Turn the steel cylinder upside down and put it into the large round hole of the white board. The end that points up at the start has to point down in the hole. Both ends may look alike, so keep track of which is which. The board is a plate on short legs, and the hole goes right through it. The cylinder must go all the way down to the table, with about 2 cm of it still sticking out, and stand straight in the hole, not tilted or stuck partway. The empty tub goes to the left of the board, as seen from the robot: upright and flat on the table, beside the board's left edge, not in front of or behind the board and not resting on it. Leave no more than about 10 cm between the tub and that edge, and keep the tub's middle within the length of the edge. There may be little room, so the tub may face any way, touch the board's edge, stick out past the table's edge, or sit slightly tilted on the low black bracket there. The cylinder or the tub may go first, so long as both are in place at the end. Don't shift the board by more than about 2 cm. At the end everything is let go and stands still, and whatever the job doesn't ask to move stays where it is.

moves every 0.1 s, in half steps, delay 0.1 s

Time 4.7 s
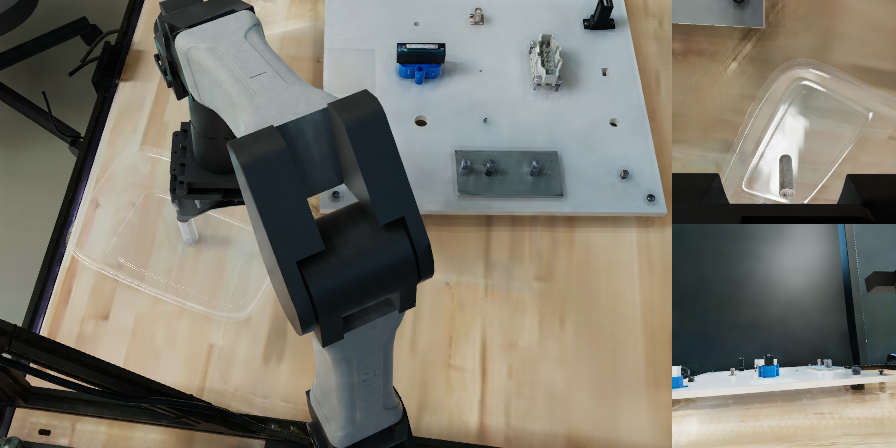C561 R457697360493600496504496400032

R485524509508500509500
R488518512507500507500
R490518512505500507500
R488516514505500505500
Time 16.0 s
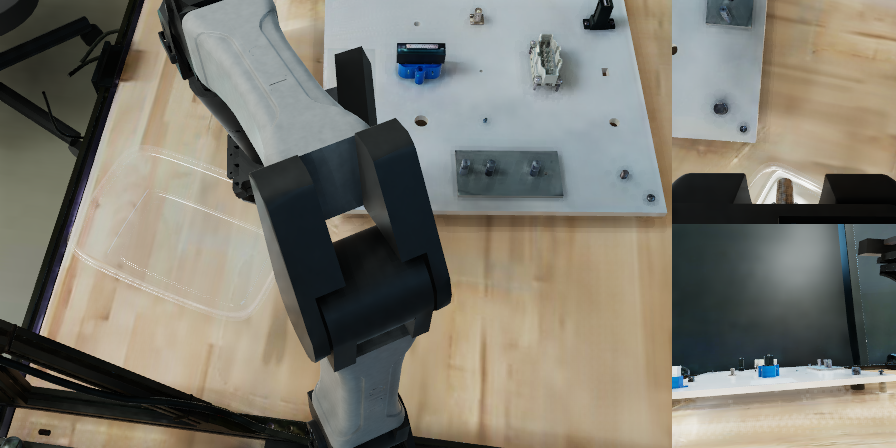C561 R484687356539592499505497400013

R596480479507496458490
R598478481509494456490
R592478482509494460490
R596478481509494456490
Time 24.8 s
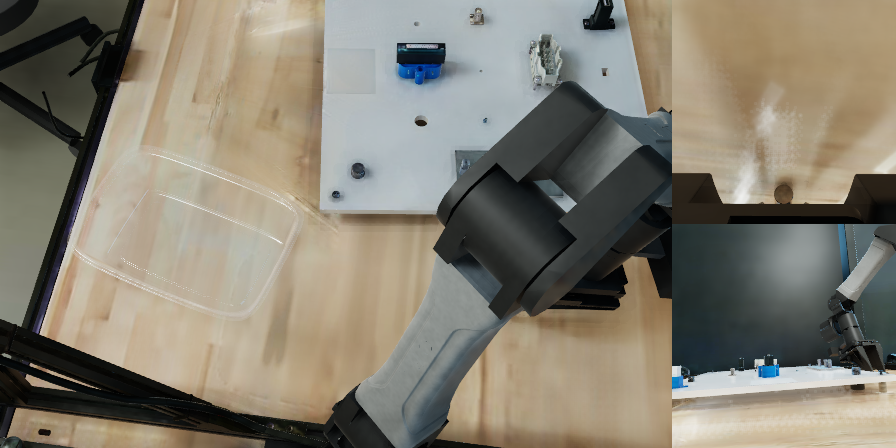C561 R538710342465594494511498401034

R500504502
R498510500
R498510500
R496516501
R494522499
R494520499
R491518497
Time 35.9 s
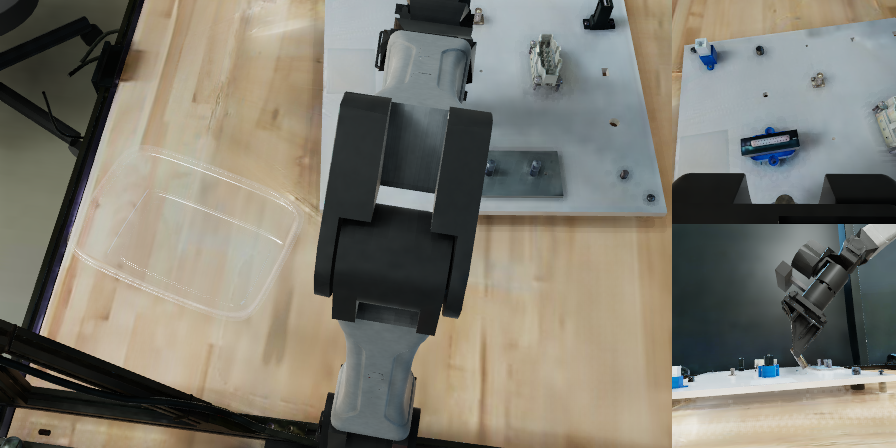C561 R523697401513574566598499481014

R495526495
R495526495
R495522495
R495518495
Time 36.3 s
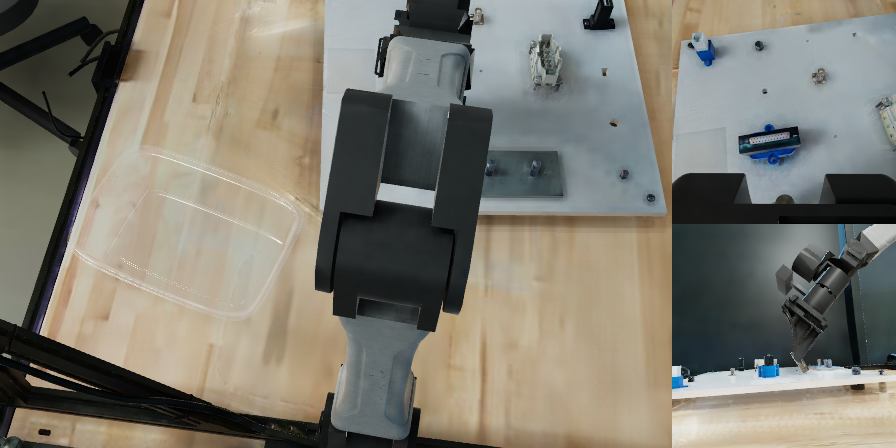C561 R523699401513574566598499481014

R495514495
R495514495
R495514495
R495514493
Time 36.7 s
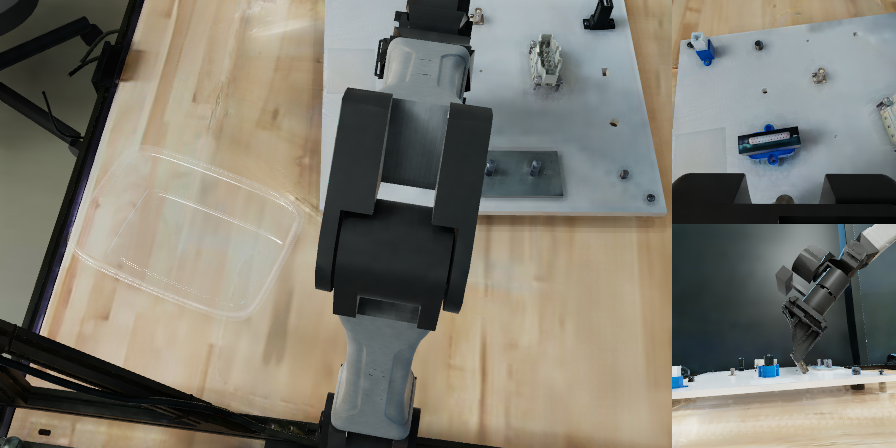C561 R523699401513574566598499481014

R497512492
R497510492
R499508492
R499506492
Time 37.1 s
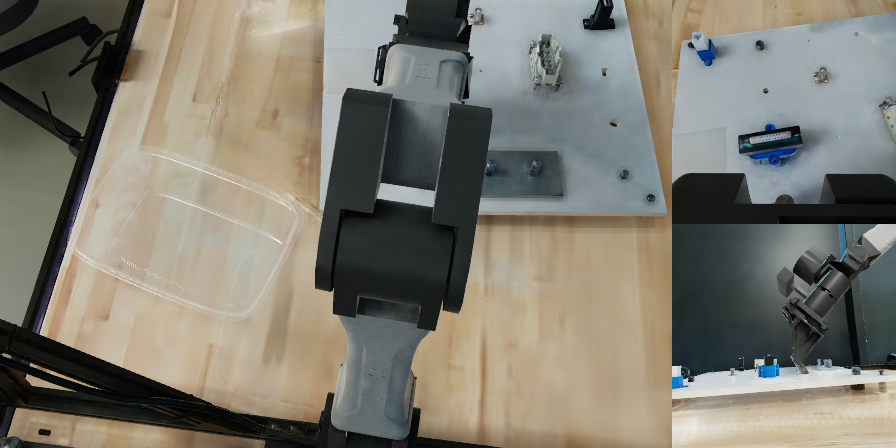C561 R523700402513573568598500481014

R501506492
R501506492
R501506492
R501504492
R501504492
R501504492
R499506492
R501504492
R501504494
R501502496504502499490
R499500496510500498490
R497498496516500497490
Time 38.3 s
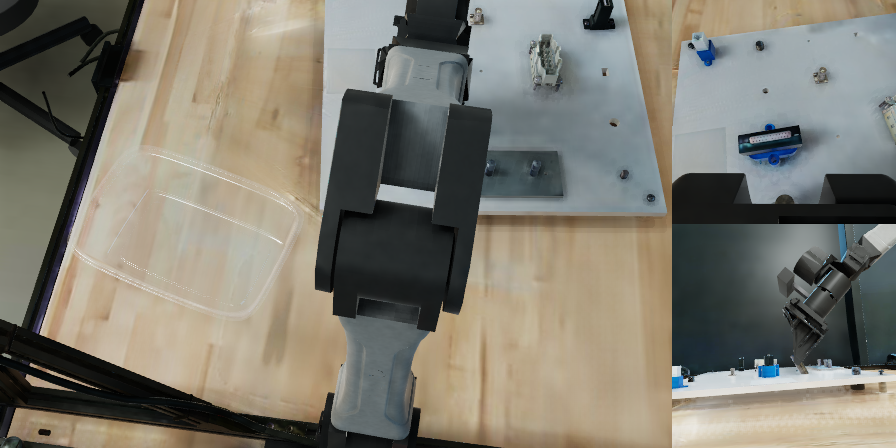C561 R523700402513572569598500481014

R497498496518500497490
R497498496518500497490
R499498496518500497490
R499498496518500497490
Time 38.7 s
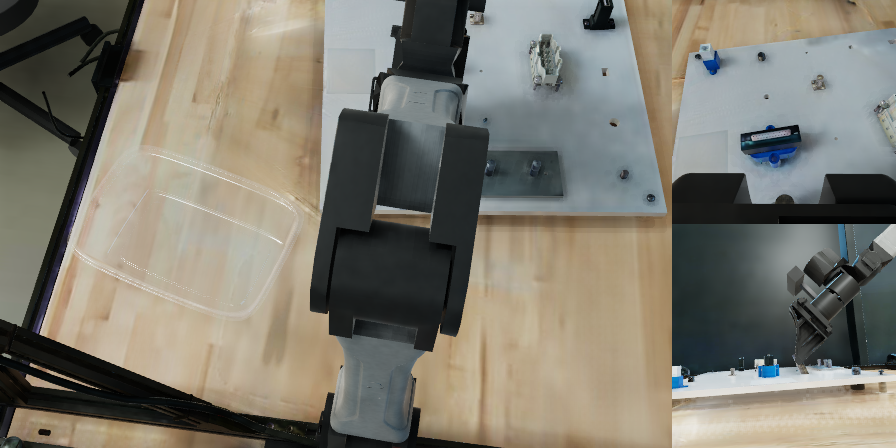C561 R522700401515564575598500481014

R499498496520500497490
R499498496520500497490
R499498496520500497490
R497498496520500497490
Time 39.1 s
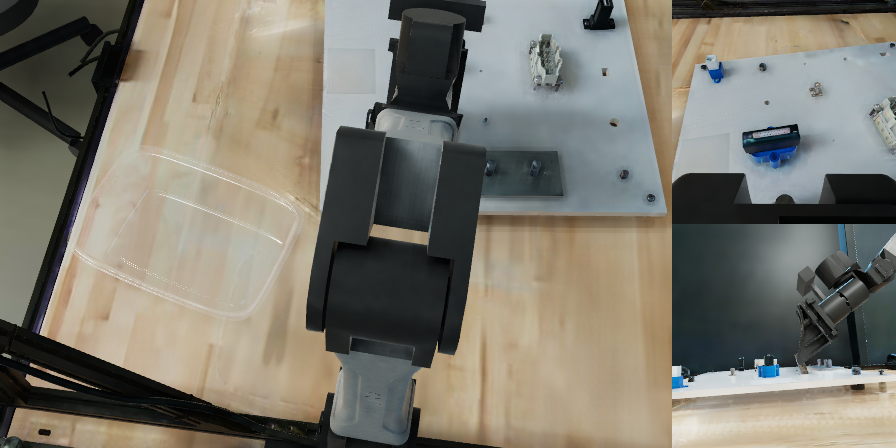C561 R522700400516555582598500481013

R497496496520500497490
R497496496520500497490
R500492498522500496490
R500492498522498496490
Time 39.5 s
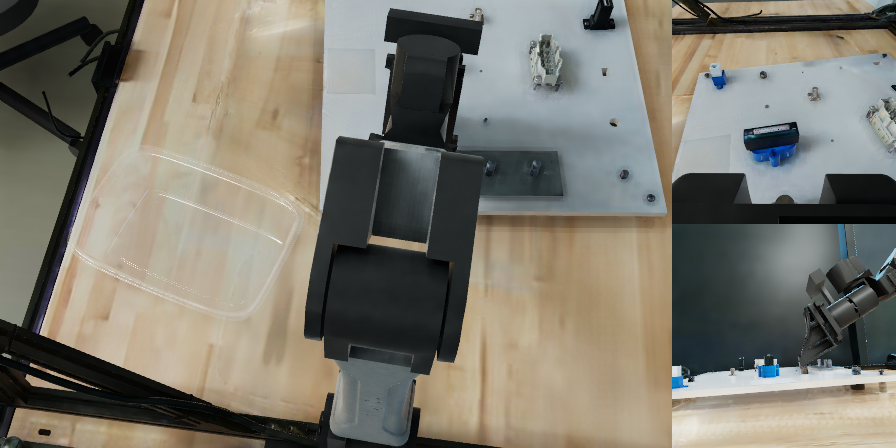C561 R522700399517547587598500480013

R500492500522498496490
R498492500522498496490
R496494501524498496490
R499498504520498497490
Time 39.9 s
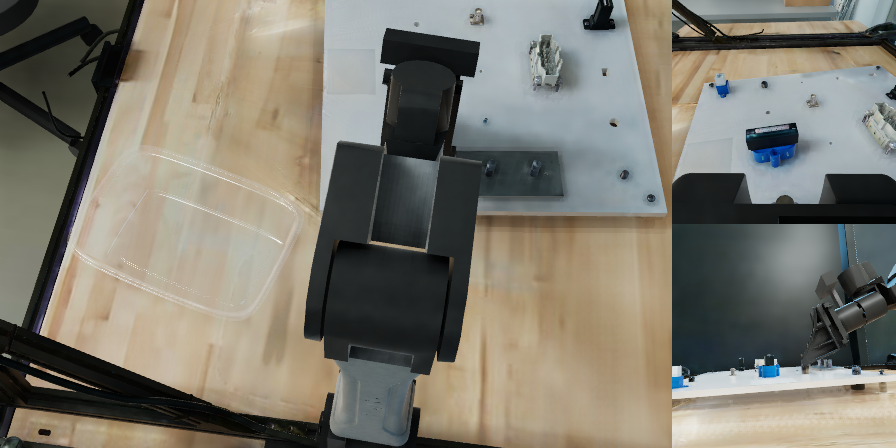C561 R522700398518537591598500480013

R499504506516498497490
R499510508508498499490
R499512508
R499510508
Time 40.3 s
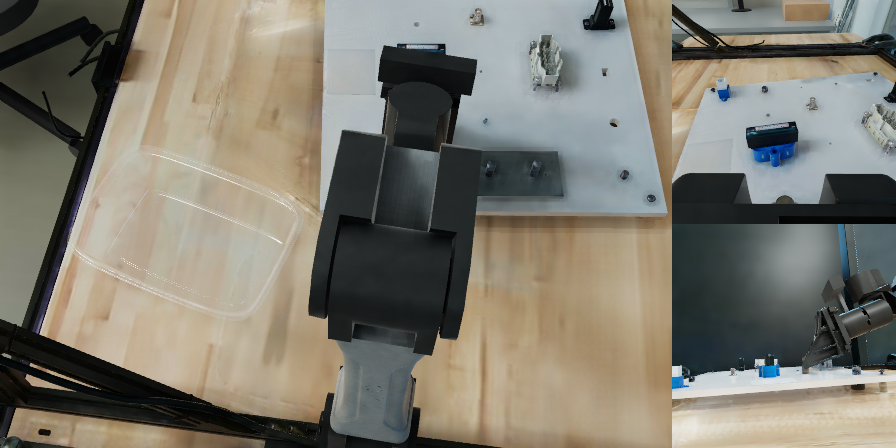C561 R522702398519532593598500480013

R499504508
R497500509
R499498506
R499496506
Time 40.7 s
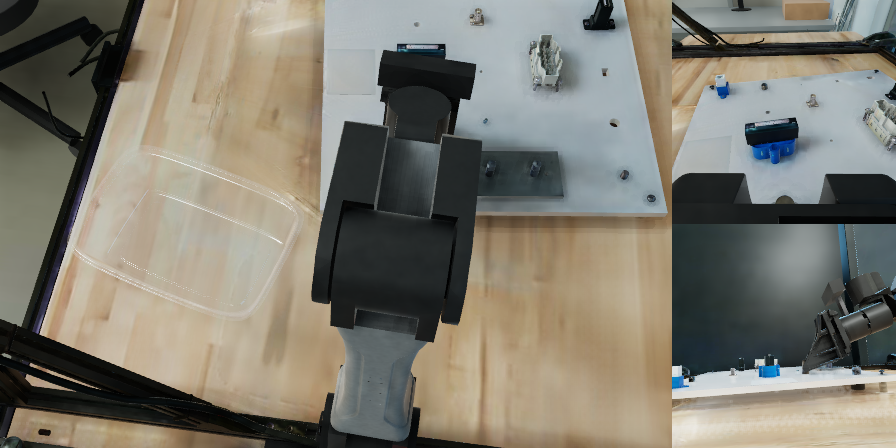C561 R522703398519531593598500480013

R499498506
R497496507
R499496506
R499496506
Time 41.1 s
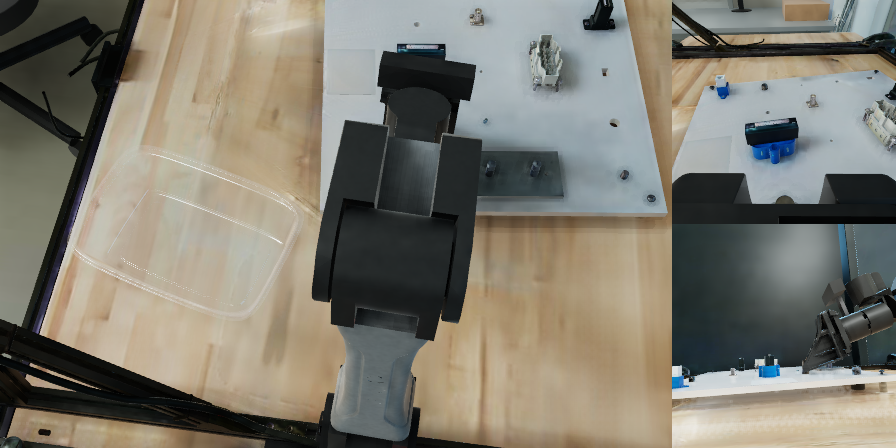C561 R522703398519531593598500480013

R499496506
R499496506
R499494506
R499490506
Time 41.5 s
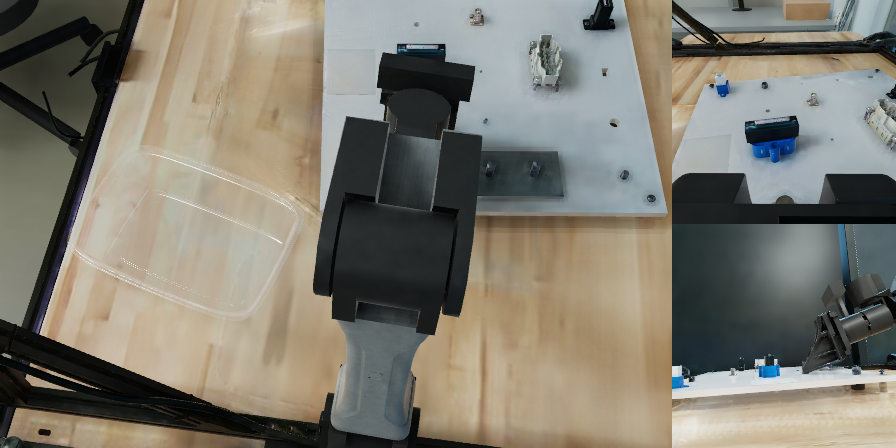C561 R522704398519531593598500480013

R499490506
R499490504502500500520
R501492504502500500520
R501492504502500500519
R501492504
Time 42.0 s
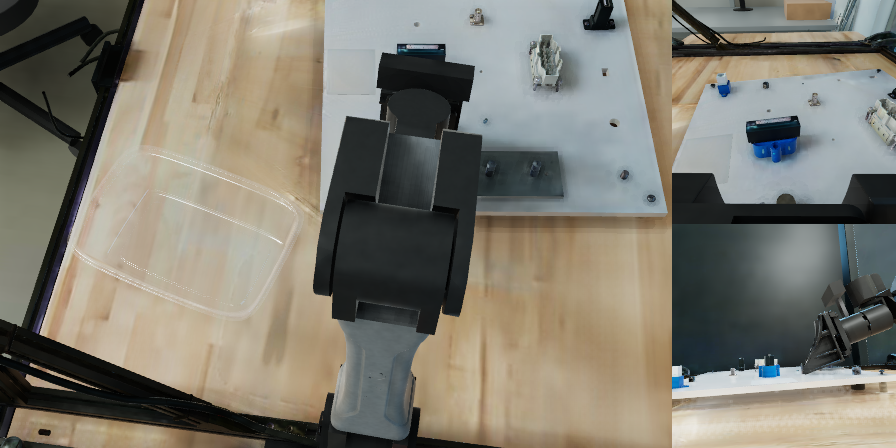C561 R522704398518531593598500481034

R501492504
R501492504
R501492504
R501492504
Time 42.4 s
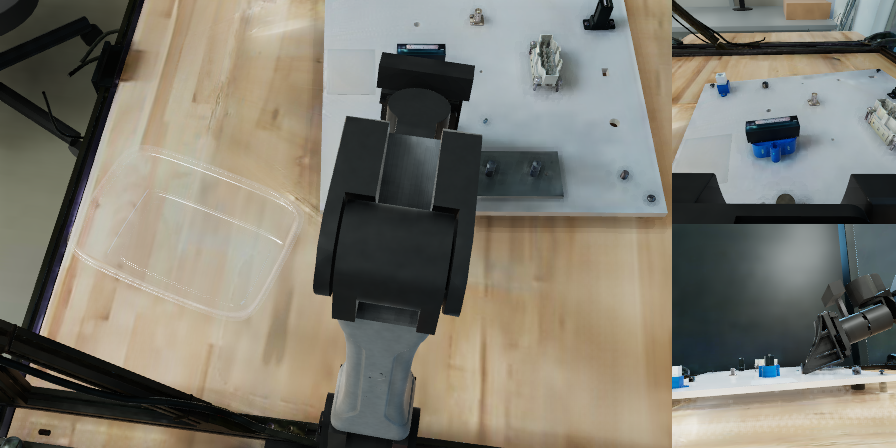C561 R522704398518531593598500481032

R498456498498492502500
R496418490493484505500
R485400484487474508500
R470416477480464512500
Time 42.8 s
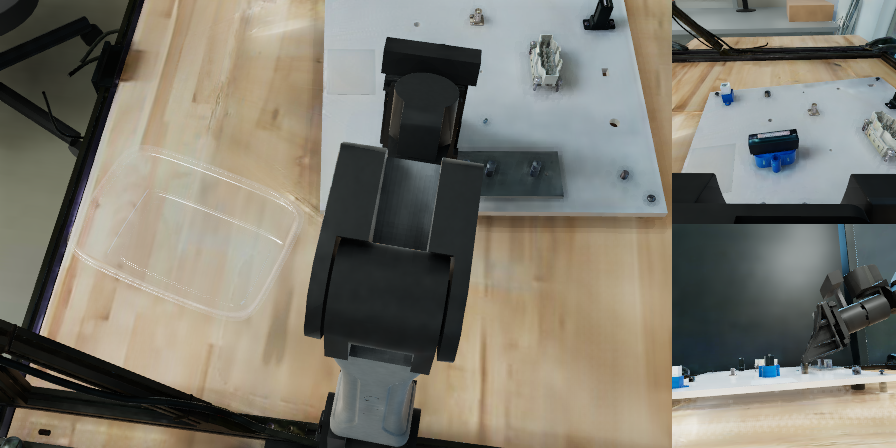C561 R523694399516530594599501483032

R445478463462456515514
R431530451448450515514
R424550446446448515508
R424542446449448513500
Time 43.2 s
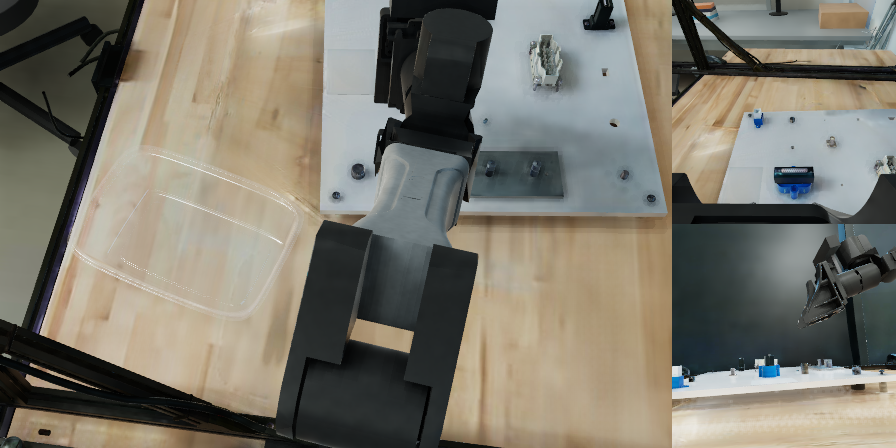C561 R517680398497537593600504502047

R424528450455450510500
R425520454461450509500
R426524458461450507500
R423532456459448507500
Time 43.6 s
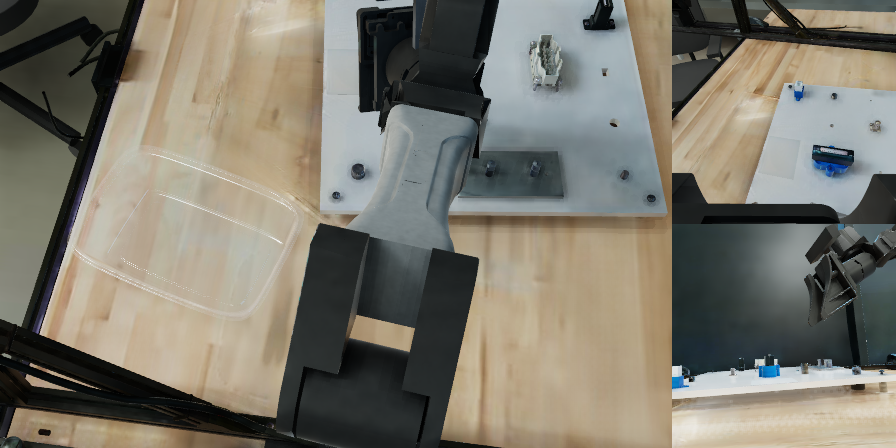C561 R508680393476552582597509522045

R423534454458448505500
R425530454460448503500
R427526454464448500500
R429524455463450498500
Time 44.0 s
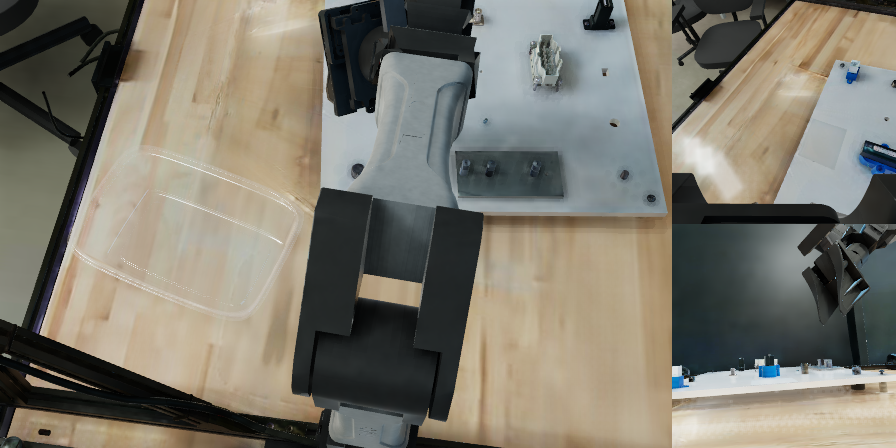C561 R498681389458564564589515543045

R431524455465450498500
R435524454465450496500
R438524456466450494500
R440524456466452494500
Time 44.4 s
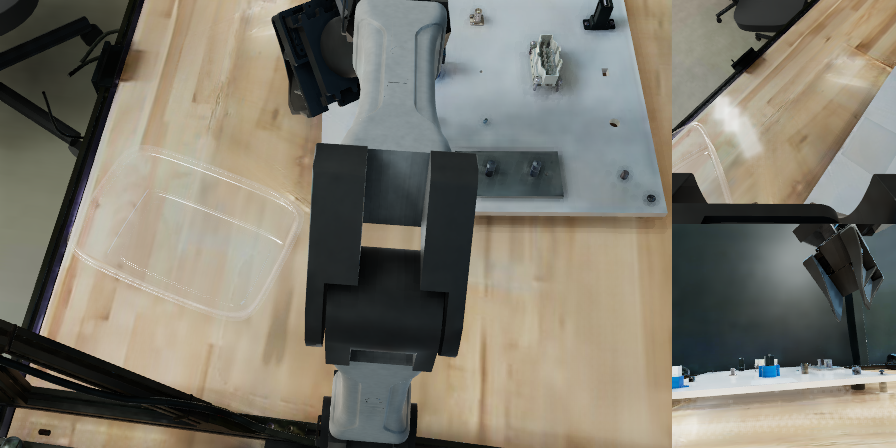C561 R488682385447574542577520561045

R442526455468452491500
R446528457468452491500
R450536458470454489500
R457540463474458488500
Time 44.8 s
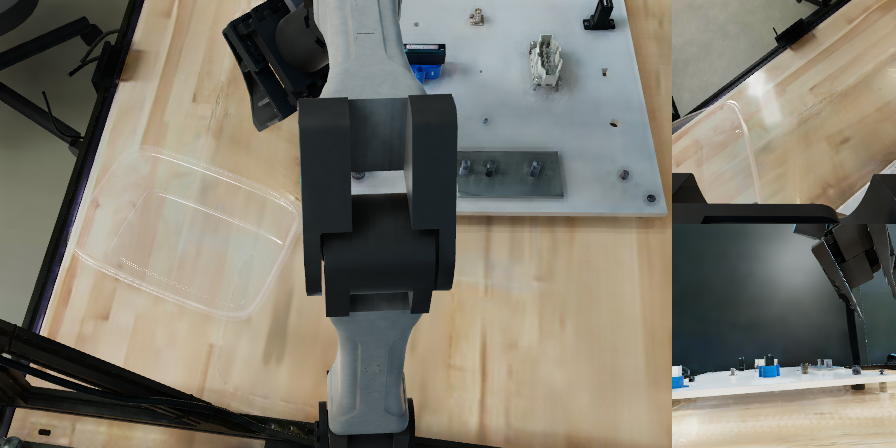C561 R478683381443580518561526575045

R470538467478466490500
R481538475482474489500
R489536484488480490500
R492536489490482492500
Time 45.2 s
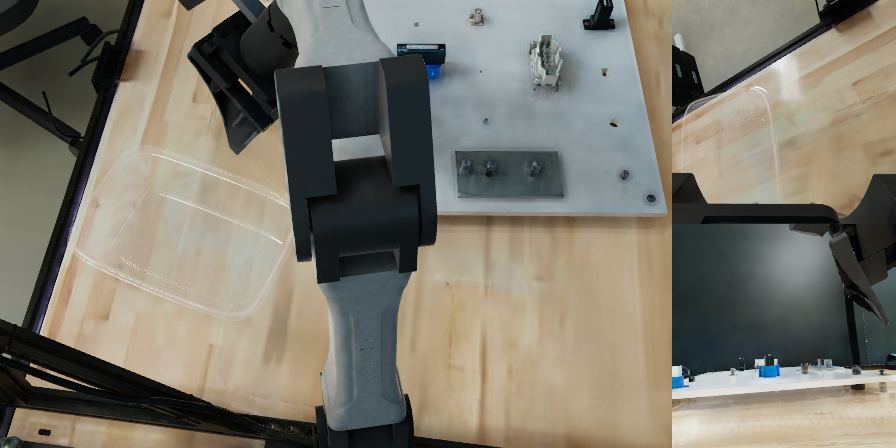C561 R472687376445583500548532582045

R491534493493484493500
R491532497493486493500
R491530497495488493500
R489530498495488493500
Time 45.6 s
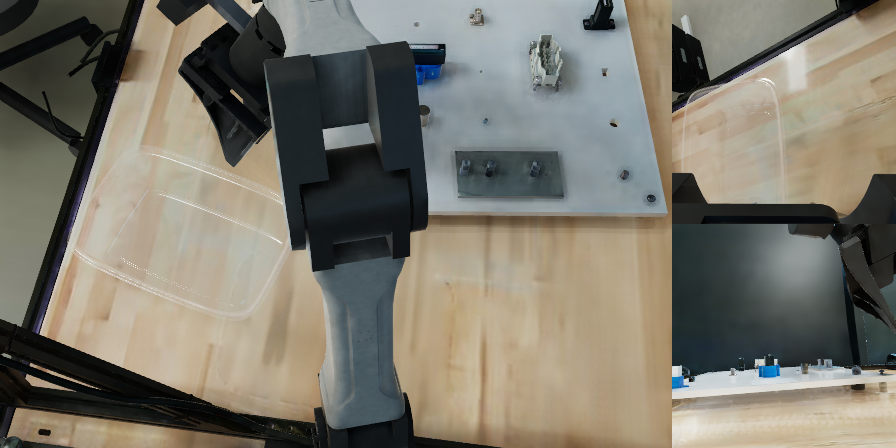C561 R471690374447585493543534584045

R491528497495490495500
R494524501495492495500
R498522502497494496500
R501518504
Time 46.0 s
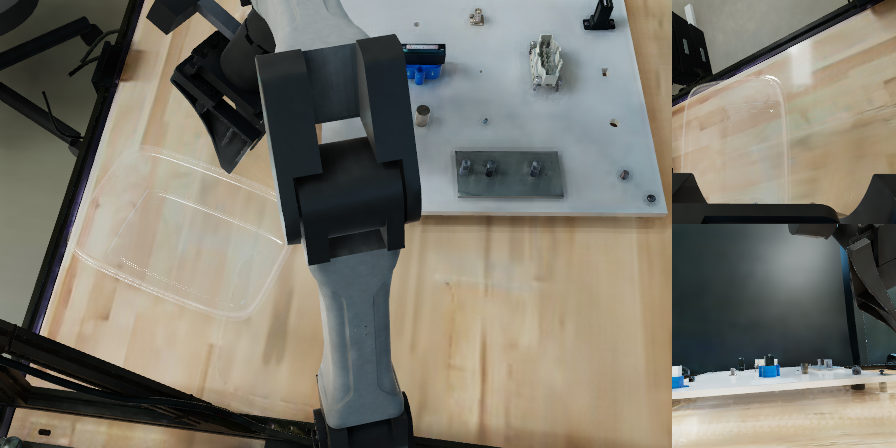C561 R470692374449585490540534585045

R501518504
R501516504
R499516504
R498514502
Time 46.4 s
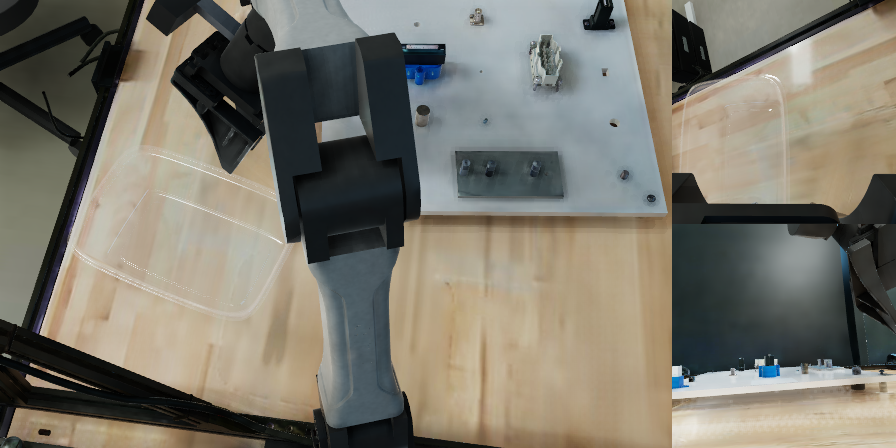C561 R470692374449585489539534585045

R498510502
R498504502
R501502504
R499502504
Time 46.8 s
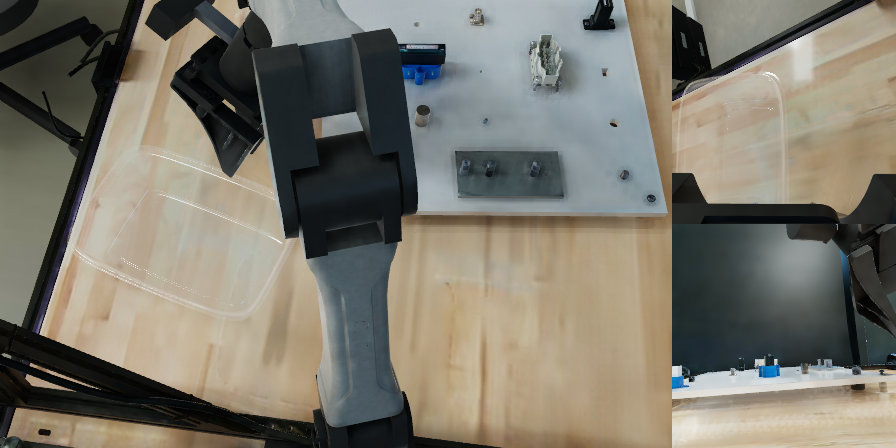C561 R470694374450586488539535585045

hold
hold
hold
hold
hold
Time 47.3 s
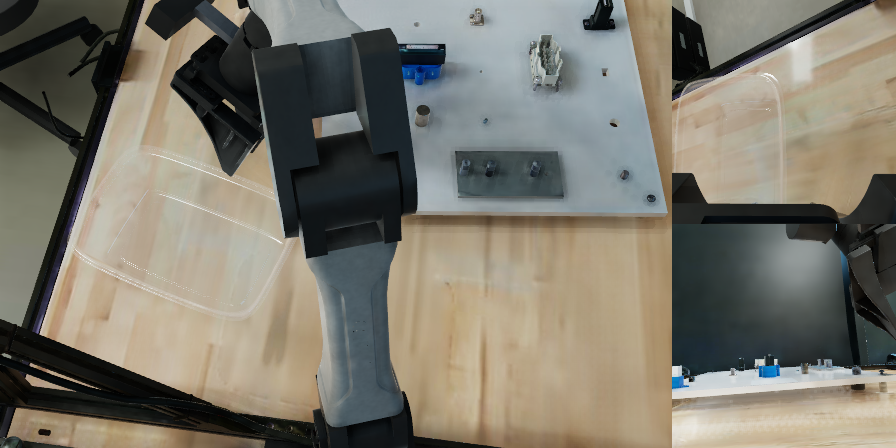C561 R470694374450586489539534585045

hold
R489518496
R479534496
R478540492
R480542487496502499490
R484538491496504499490
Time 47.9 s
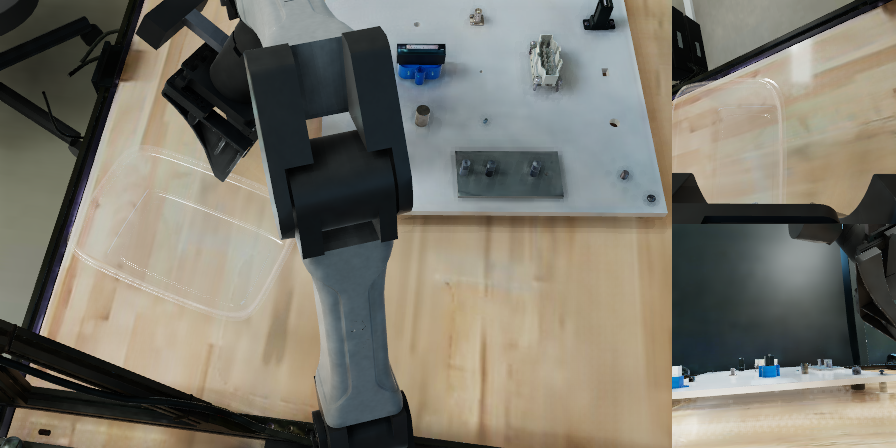C561 R467697374450586489537533587043

R487532494496506499494
R491526493496504499507
R494524491
R494522489
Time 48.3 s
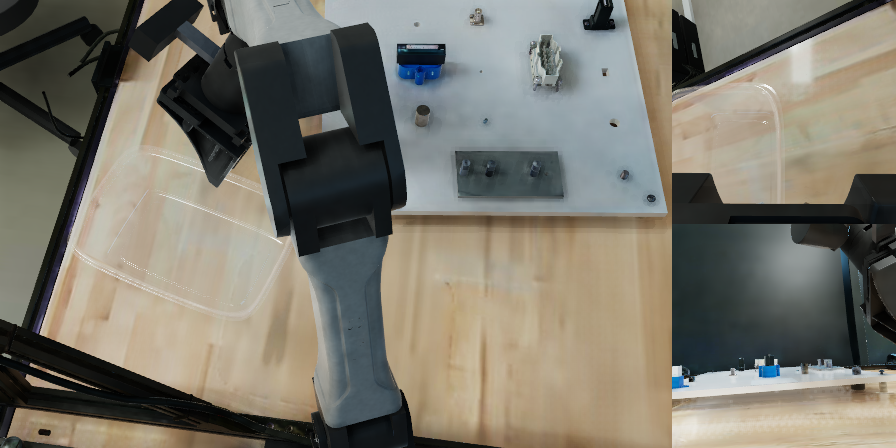C561 R464701374450586489538533587034

R494524487
R494526487
R494526487496504499500
R498520486496504499500
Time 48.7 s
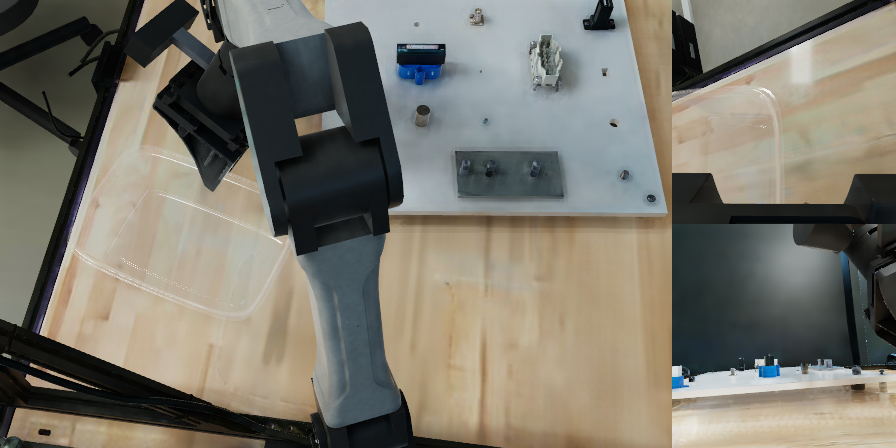C561 R463703374450586489538533587033

R500514488496504499467
R502510489496504499467
R502508489496504499480
R502508489
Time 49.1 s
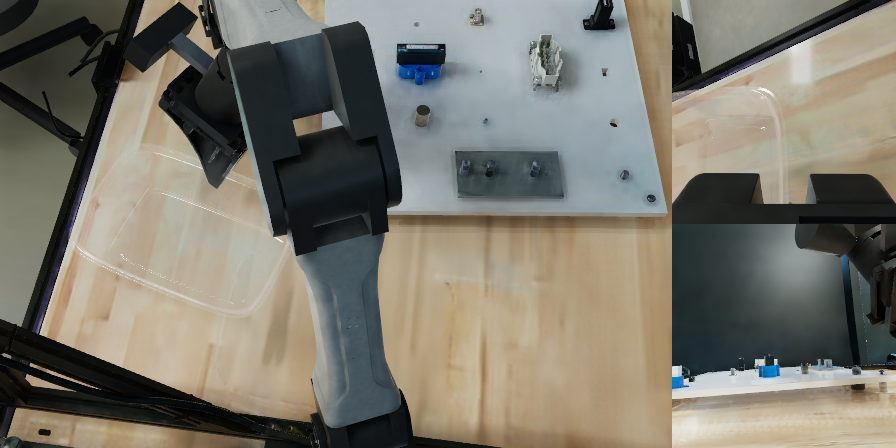C561 R462705374450586489538533586005

R504508489
R504508489
R505508491
R505508491
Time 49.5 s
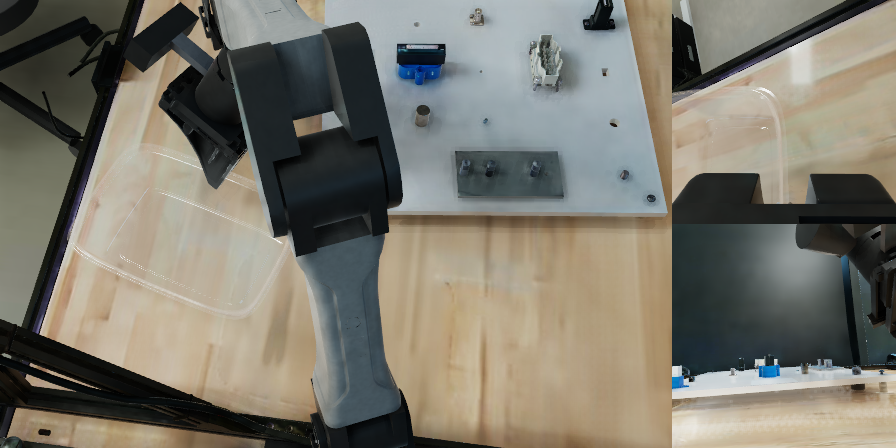C561 R462705374449586490539534586005

R505508491
R505508491
R505508491
R505508491
R505508491
R505508491
R505508491
R505508491
R505508491
R505508491
R505508491
R508470497496504499496
R511434502498510498496
R518404511498522498496
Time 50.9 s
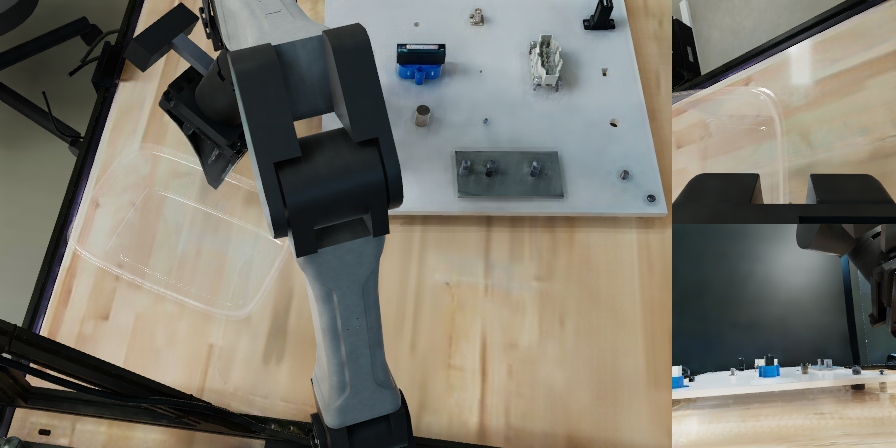C561 R462704373450586490540534585005

R518380523500530500496
R526388534502542502496
R532406535502550502496
R534434531498554502496
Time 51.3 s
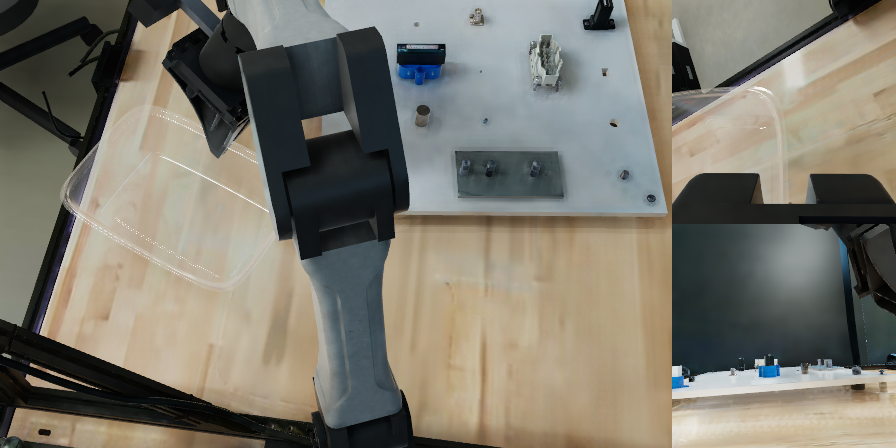C561 R465693378450586497552533579005

R532450533498554502496
R529456542500556502496
R529456550507556503496
R530456556509556503496
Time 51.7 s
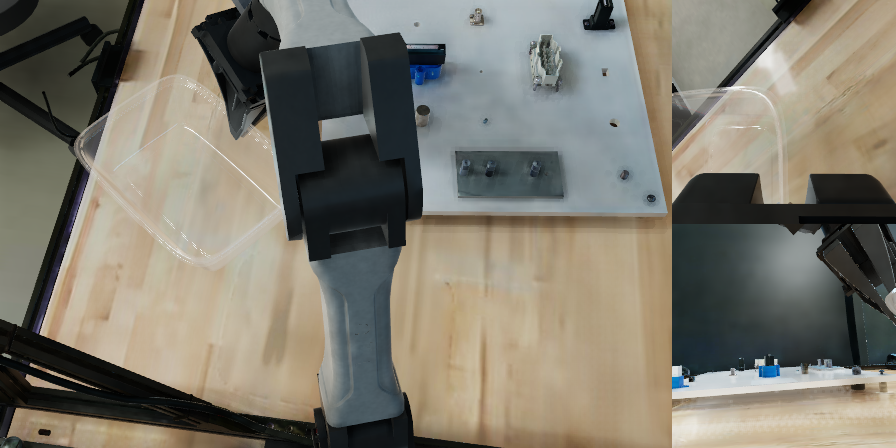C561 R470691382452587505571536561005

R530456558511556502496
R530458556511556502496
R530460556511556502496
R530464556513558502496
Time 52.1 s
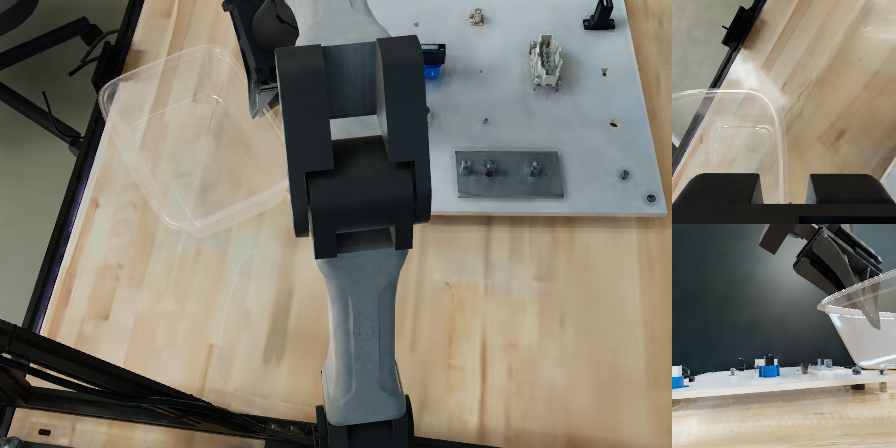C561 R475690388456588518585534540005

R532468553511558502496
R533482551511558502496
R533494551509558503496
R527516540509548503496
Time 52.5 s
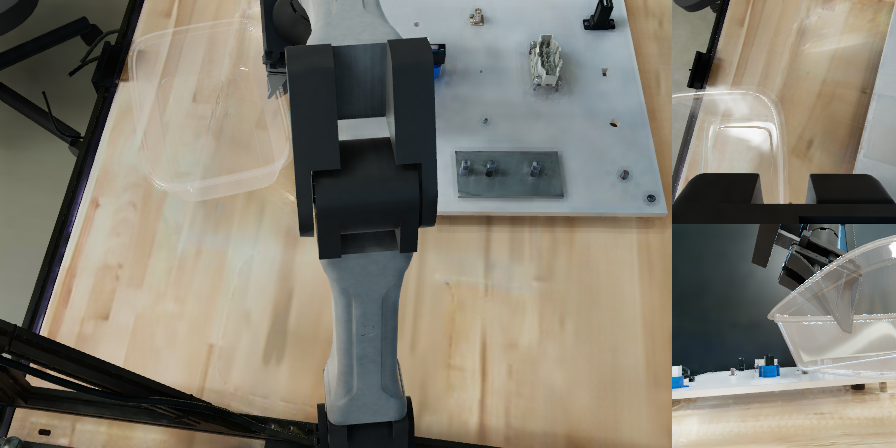C561 R479692395464589530593532516005

R518524533511536504496
R513526528511524504496
R509516529513518504496
R507496531515512504496
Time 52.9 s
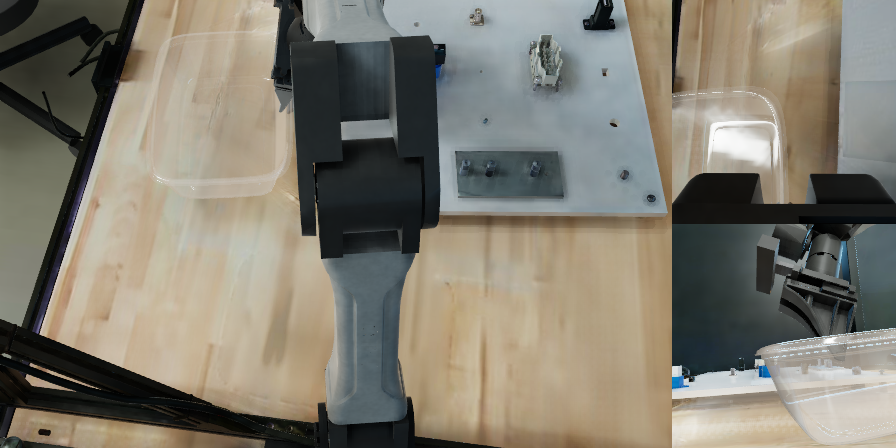C561 R482700396470589534595532500005

R505496528513510502496
R506498521509508503496
R505502517507506503496
R504502513507504503496
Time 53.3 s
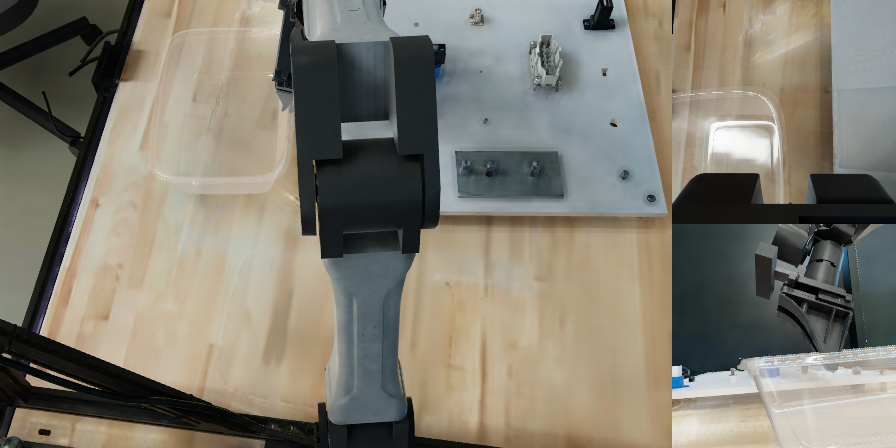C561 R482702399472588539595531498005

R504506511505502503496
R504508511
R504508511
R504510510
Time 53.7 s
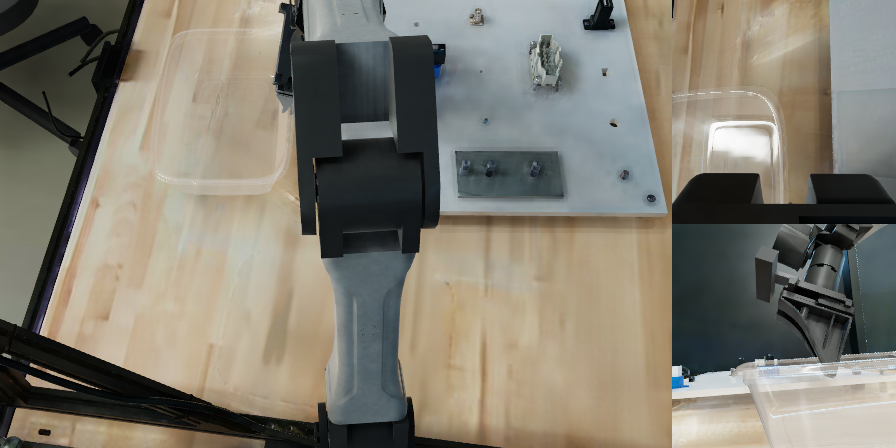C561 R482704399472587540595532498005

R505510505
R504508501
R506506501
R506506501
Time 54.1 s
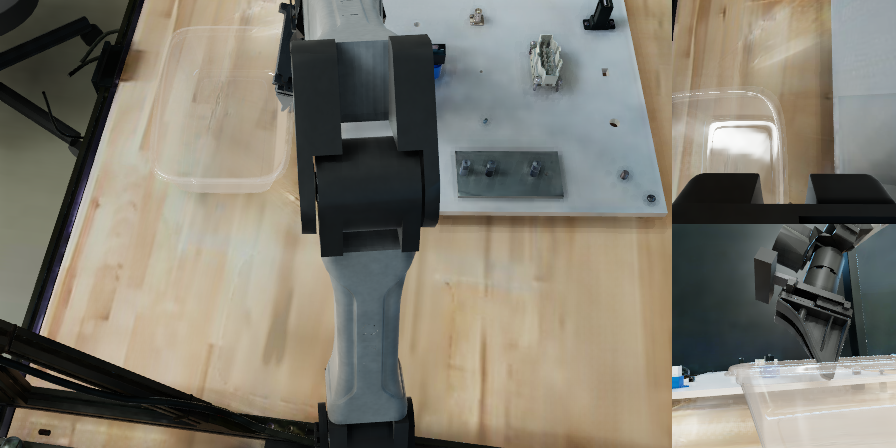C561 R482704400471586542595533498005

R506506501
R506506501
R506506499
R506504499
R506504497
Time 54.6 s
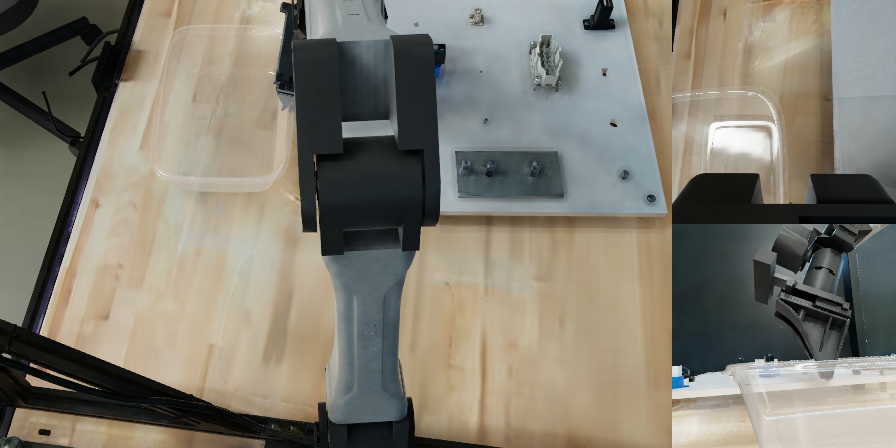C561 R482704401470586542594534498005

R504504497
R504504497
R504504497
R504504497
R504504497
R504502497
R504502497
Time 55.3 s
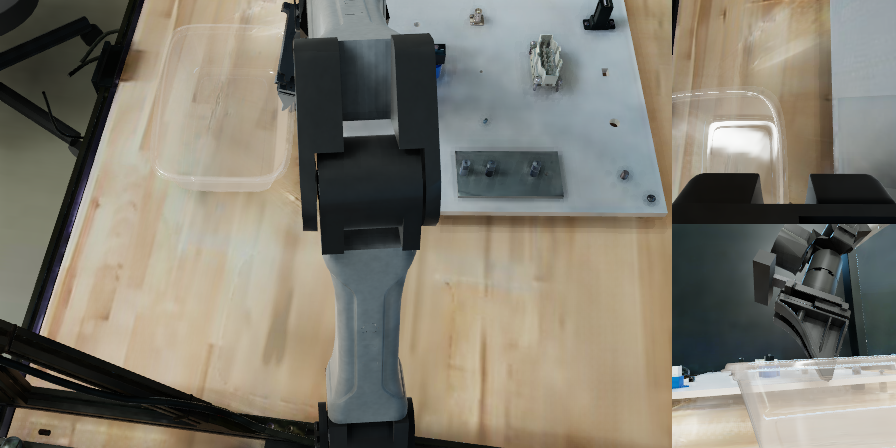C561 R482705401470586542594534498005

R504502497
R502502498
R502502498
R502502498
R502502498500502498530
R502502498500502498530
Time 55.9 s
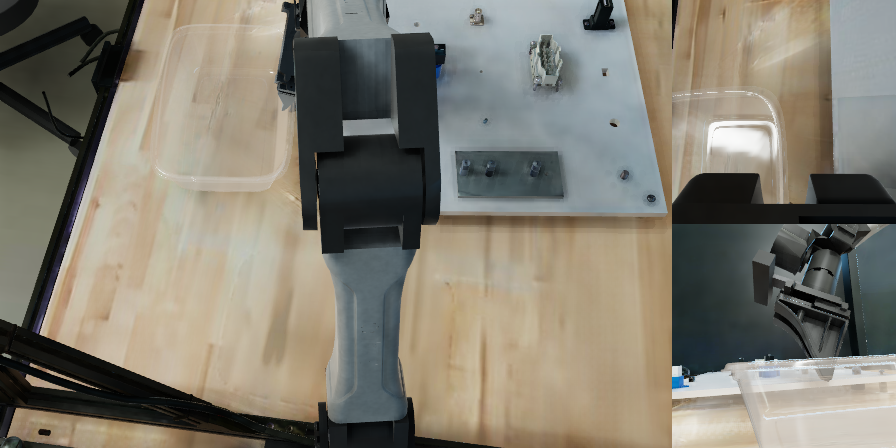C561 R482705401470586541594534498007

R502502498500500498526
R492488503505498503500
R489480508507498507500
R489480508509498507500
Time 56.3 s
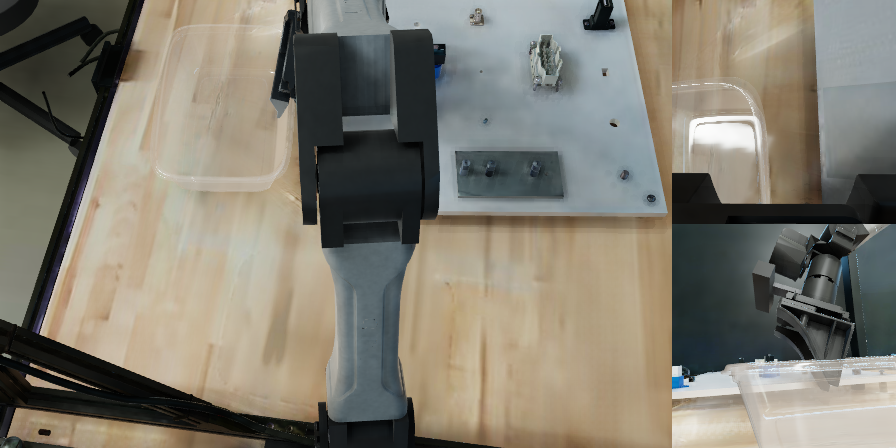C561 R484708399474589538595530495035

R489480508509498507500
R489480508507498505500
R501448496509498505500
R515420481509498503500
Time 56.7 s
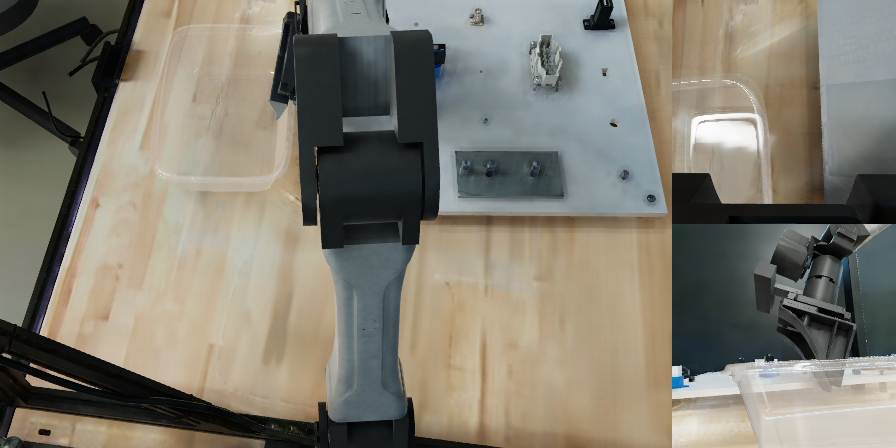C561 R483707399473588538595531495035

R527400467507500503500
R535398453
R523436459
R509470472492496499500
